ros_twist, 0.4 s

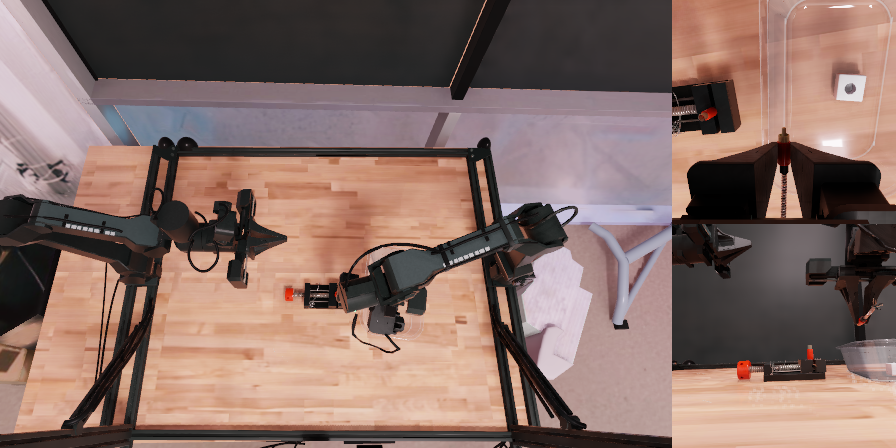R 339 81 100, 7 -7 -99, -99 14 -8, 10. Camera 472 308 1046, -4 -40 -92, -100 1 5

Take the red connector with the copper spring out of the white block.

twist: {linear: {x: 0.130, y: 0.130, z: -0.003}, angular: {x: -0.01, y: 0.11, z: 0.45}}
gripper: {position: 0.000}
